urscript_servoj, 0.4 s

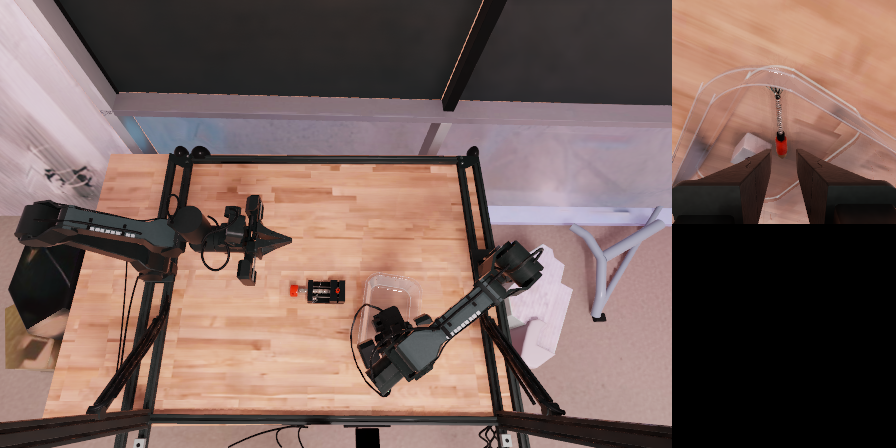R joints 39 115 79 -61 16 106, 291 171 43, 7 -31 -95, 92 39 -5, 19. Camera 473 301 1055, -4 -40 -92, -100 1 4
servoj([0.6723, 2.0092, 1.3752, -1.0697, 0.2869, 1.8536])
rq_move(193)

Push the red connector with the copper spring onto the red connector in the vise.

servoj([0.6666, 2.0081, 1.3455, -1.0344, 0.2887, 1.8450])
rq_move(191)
